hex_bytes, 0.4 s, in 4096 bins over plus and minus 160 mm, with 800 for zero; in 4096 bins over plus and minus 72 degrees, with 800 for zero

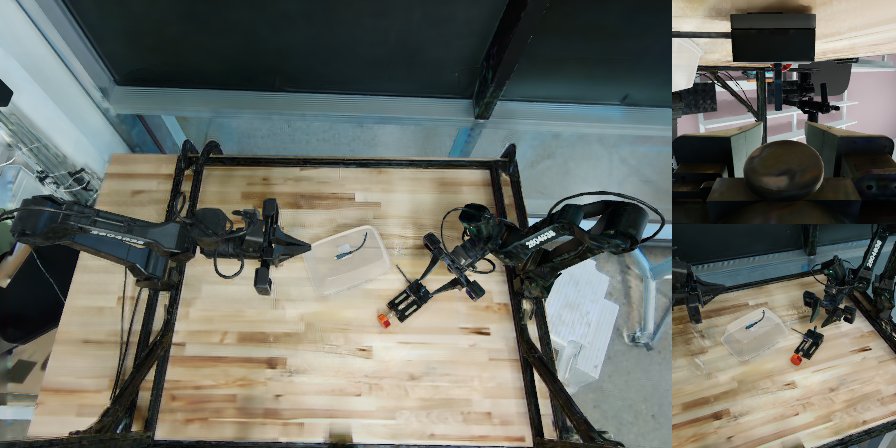R 217 936 271, -79 21 -57, 58 -1 -81, 37. Camera 1026, 0 91 42, 100 0 0

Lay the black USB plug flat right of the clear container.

92B7D58368418A48118C9
